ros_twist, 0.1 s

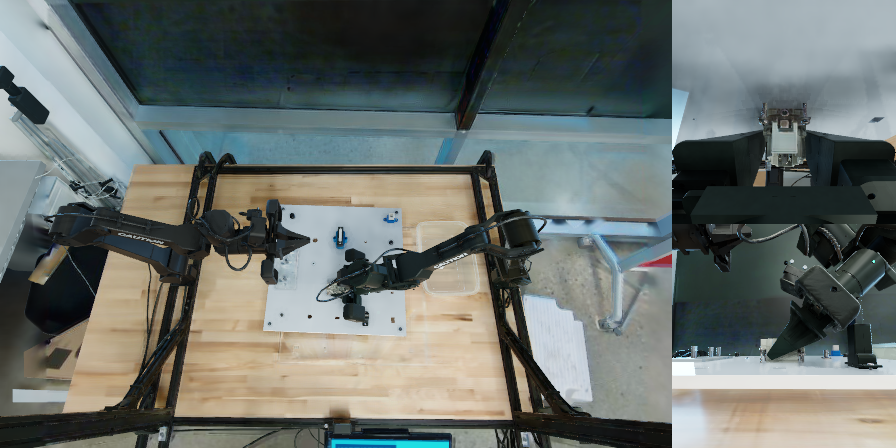R 478 44 43, 73 -3 -68, 3 100 -1, 31. Camera 464 313 1027, 1 -43 -90, -100 -2 -1

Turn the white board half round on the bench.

twist: {linear: {x: -0.014, y: 0.024, z: 0.032}, angular: {x: 0.01, y: -0.02, z: 0.58}}
gripper: {position: 0.000}
